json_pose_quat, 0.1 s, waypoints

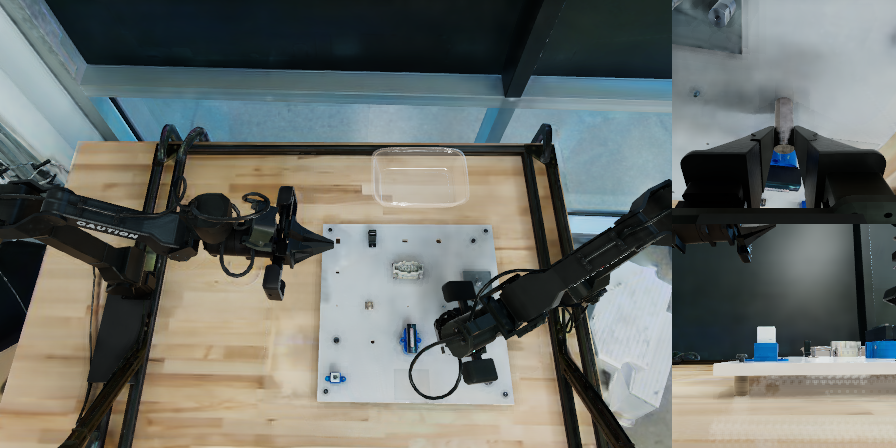R 258 113 64, 34 3 -94, -17 99 -3, 16. Camera 453 326 1033, 3 -43 -90, -100 -3 -2
{"arm": {"position": [0.258, 0.113, 0.064], "rotation": [0.172, -0.085, 0.981, -0.001], "gripper": 0.016}}

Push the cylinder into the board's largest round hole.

{"arm": {"position": [0.254, 0.111, 0.061], "rotation": [0.216, -0.081, 0.973, 0.014], "gripper": 0.000}}
